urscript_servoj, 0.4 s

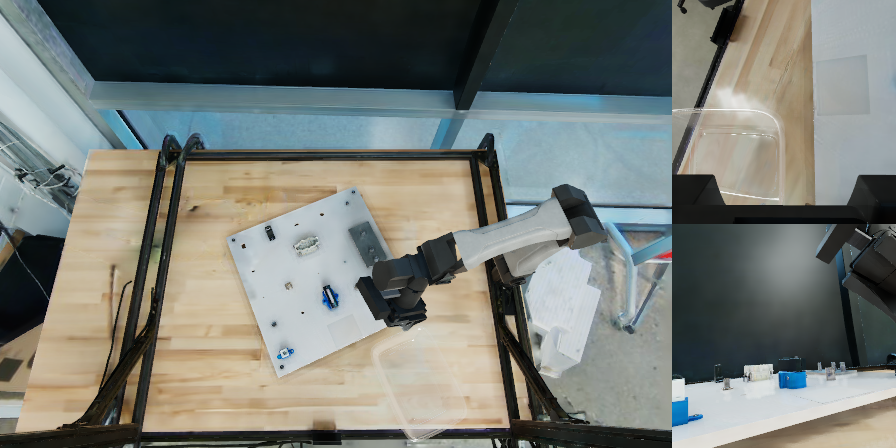R joints 13 87 62 -41 -22 -2, 283 131 101, 28 46 -84, 38 -86 -34, 34. Camera 451 304 1059, -1 -40 -92, -100 0 1
servoj([0.2267, 1.5123, 1.0809, -0.7234, -0.3926, -0.0263])
rq_move(137)

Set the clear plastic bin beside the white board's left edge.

servoj([0.2219, 1.5023, 1.0673, -0.7589, -0.3932, -0.0344])
rq_move(138)
